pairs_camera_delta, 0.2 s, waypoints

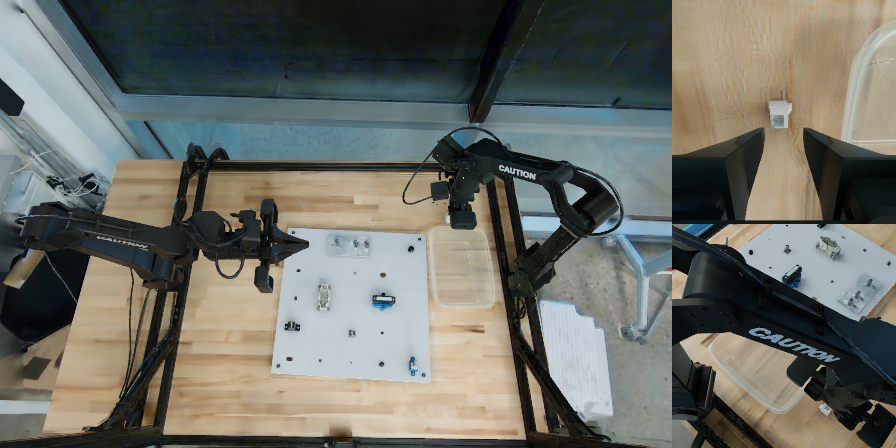R 322 -39 1094, 0 47 88, -3 88 -47, 31. Camera 1047, -1 -41 -91

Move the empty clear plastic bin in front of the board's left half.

position x=+2 y=+6 z=-23 rotation rx=-7.8 ry=-0.2 rz=-0.5 grip=+1
